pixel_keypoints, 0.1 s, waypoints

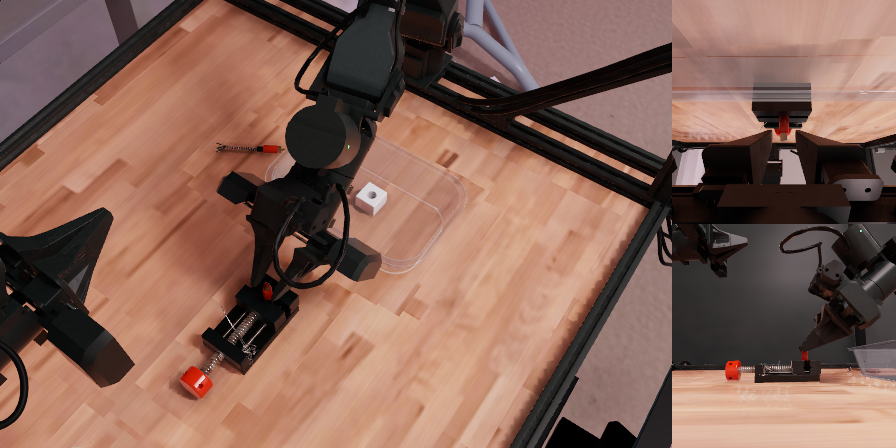R -72 64 781, -46 87 19, 80 50 -33, 24. Camera 740, 0 -56 -83

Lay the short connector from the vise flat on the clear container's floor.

R484450503418577504449610504
